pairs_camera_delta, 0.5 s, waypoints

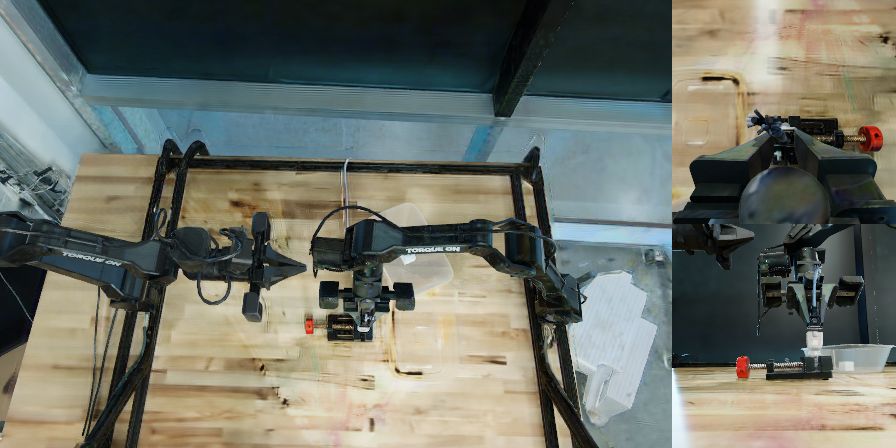R 60 202 984, -1 81 58, -100 -2 1, 19. Camera 1082, 0 -40 -91

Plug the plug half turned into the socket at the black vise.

position x=+0 y=+4 z=+8 rotation rx=+0.1 ry=+0.2 rz=-0.1 grip=-19
